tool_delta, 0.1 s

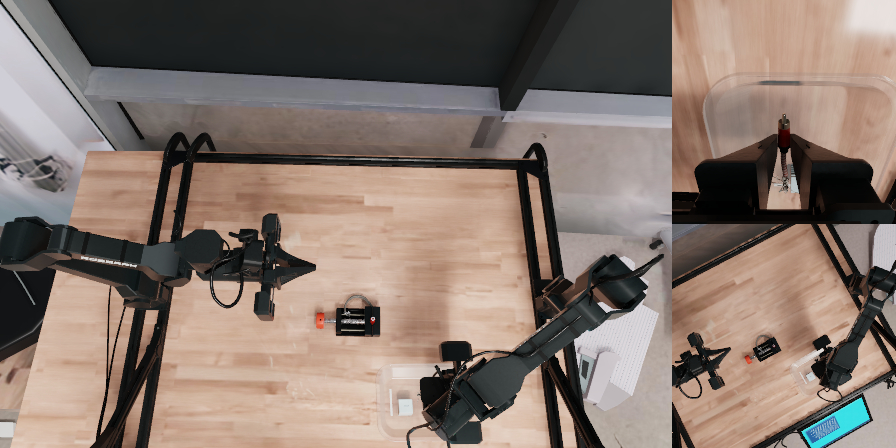R 242 1068 67, -8 100 0, 2 0 -100, 10. Camera 1124, 1 92 39, 100 -1 0

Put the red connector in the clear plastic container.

R500501516500500500490
